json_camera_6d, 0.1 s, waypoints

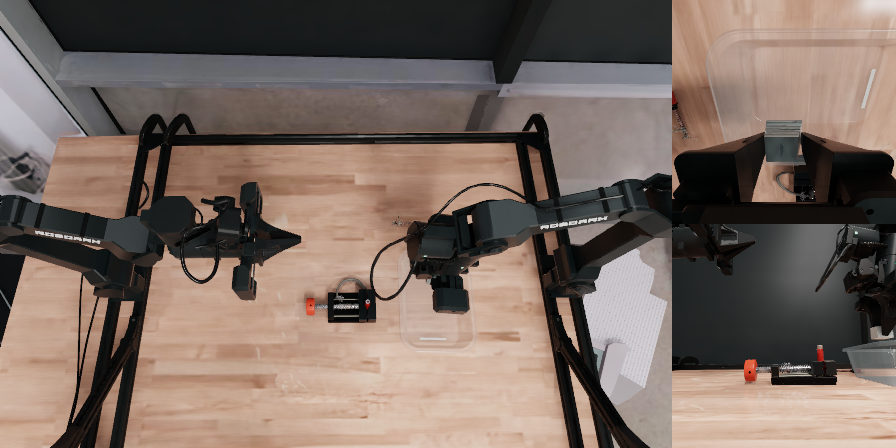R 195 100 963, -19 40 90, -2 91 -41, 30. Camera 1012, 0 -41 -91
{"arm": {"position": [0.195, 0.100, 0.963], "rotation": [0.981, 0.101, 0.168, -0.024, 0.912, -0.410], "gripper": 0.030}}

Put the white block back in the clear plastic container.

{"arm": {"position": [0.194, 0.136, 0.958], "rotation": [0.977, 0.123, 0.173, -0.042, 0.912, -0.408], "gripper": 0.000}}
